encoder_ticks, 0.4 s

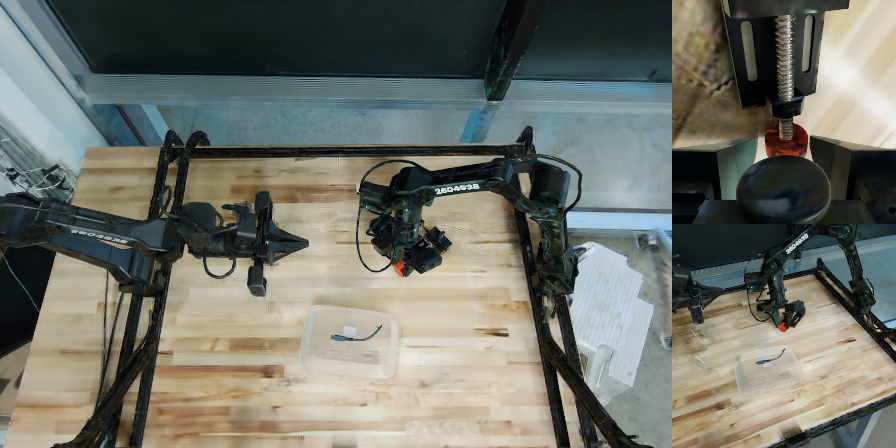R joints -20 116 75 -57 -26 -55, 332 -39 26, 3 47 -88, -55 74 37, 44. Camera 466 324 1030, 2 -43 -90, -100 0 -2
1822,3364,2898,1396,1748,1423,44

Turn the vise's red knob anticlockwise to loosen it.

1981,3070,2528,1846,2044,1524,44
